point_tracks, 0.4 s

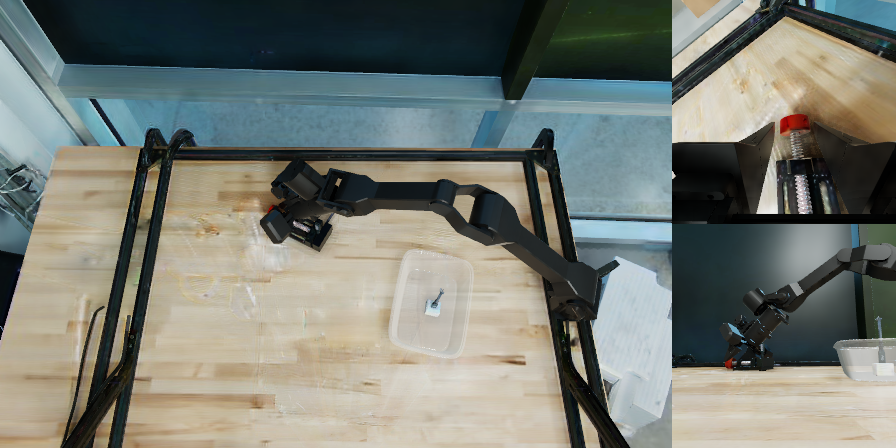R -133 -26 1130, -68 12 72, 53 -59 60, 44. Camera 1036, 0 -43 -90
0: (311.1, 204.1, 1.044)
1: (267.6, 220.7, 1.111)
2: (285.0, 204.1, 1.150)

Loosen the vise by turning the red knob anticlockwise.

0: (303.3, 213.4, 1.031)
1: (267.6, 223.6, 1.119)
2: (284.1, 203.3, 1.141)
